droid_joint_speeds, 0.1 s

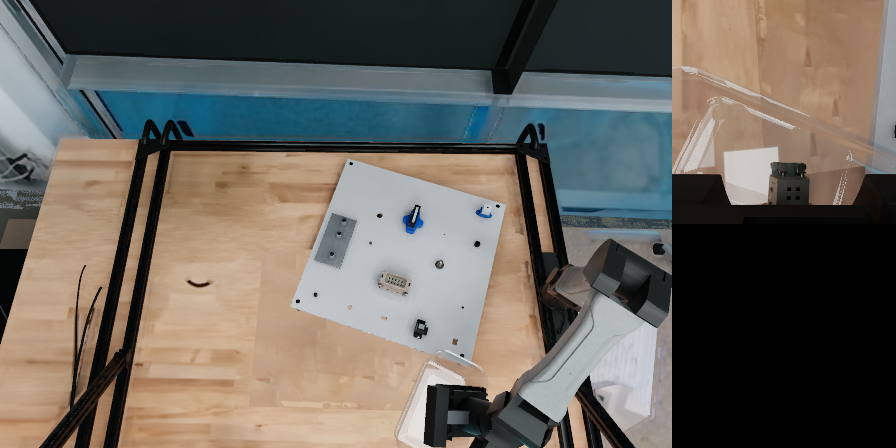R joints 54 106 70 -48 31 54, 238 226 37, 47 -24 -85, -9 -97 23, 32. Camera 462 311 1037, 1 -42 -91, -100 -2 0

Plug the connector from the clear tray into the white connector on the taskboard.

[0.00, -0.02, -0.01, 0.01, 0.01, -0.03, 1.00]
